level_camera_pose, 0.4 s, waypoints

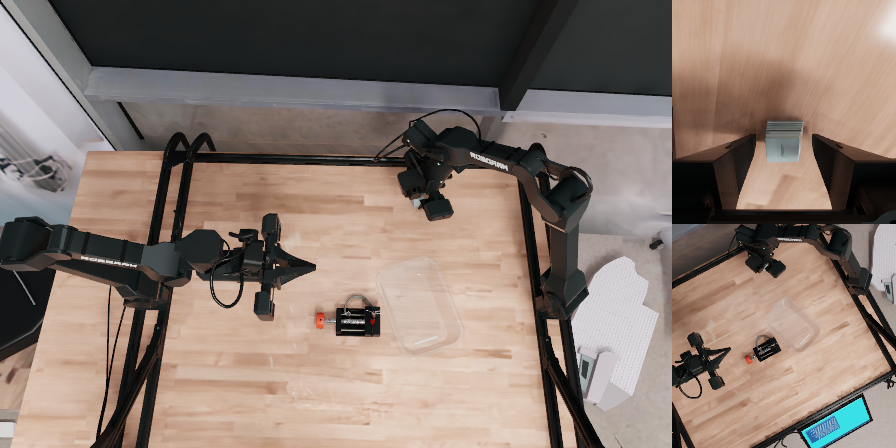R 214 1107 535, -19 98 -6, 27 0 -96, 49. Camera 1124, 1 92 39, 100 -1 0
R554777384481598494527500404049

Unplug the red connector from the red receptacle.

R553764379473596492530500405050
